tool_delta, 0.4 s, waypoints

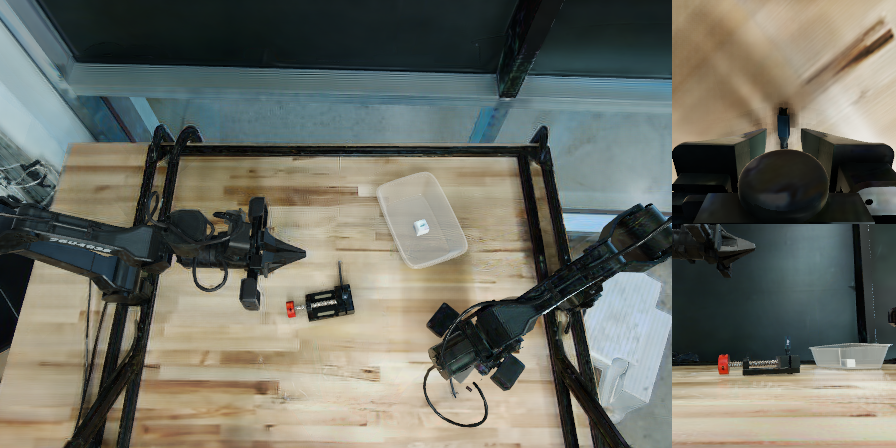R 256 1007 173, 1 100 0, 75 -1 -66, 30. Camera 1029, -1 91 42, 100 1 0

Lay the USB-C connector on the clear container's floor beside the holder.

R500500508500500499494
